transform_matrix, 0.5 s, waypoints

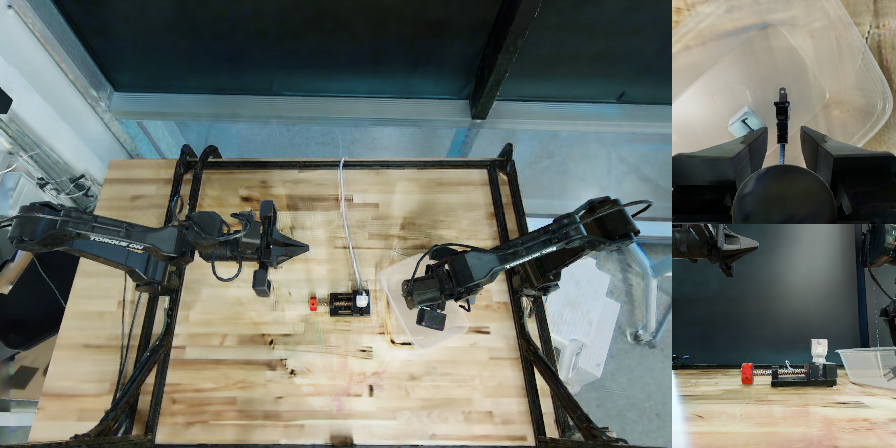R 260 23 58, 12 -21 -97, -24 -95 18, 27. Camera 469 304 1018, 1 -43 -90, -100 -1 -1
matrix: 0.963 -0.243 0.120 0.260 -0.214 -0.954 -0.210 0.023 0.166 0.177 -0.970 0.058; gripper: 0.027

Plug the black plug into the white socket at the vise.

matrix: 0.975 -0.212 0.065 0.264 -0.191 -0.951 -0.242 0.018 0.114 0.223 -0.968 0.034; gripper: 0.023
